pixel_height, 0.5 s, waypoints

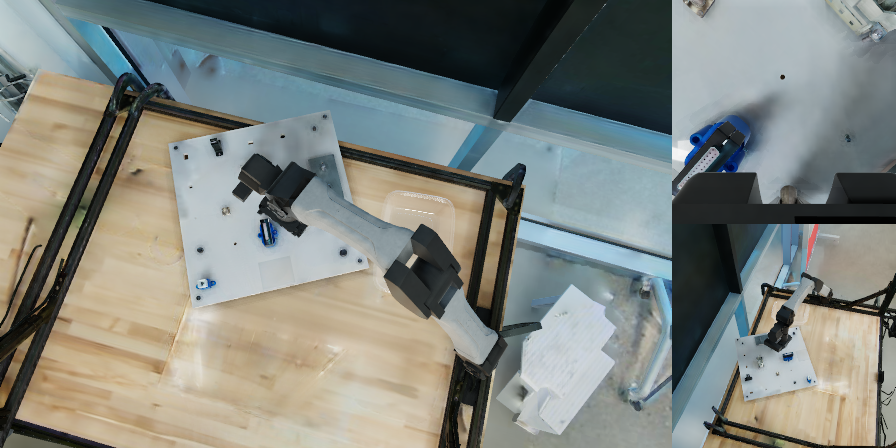R -68 897 221, -14 99 9, 57 1 82, 13. Camera 945, 0 97 25, 100 0 0

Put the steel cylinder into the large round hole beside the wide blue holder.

R303229040501502500487
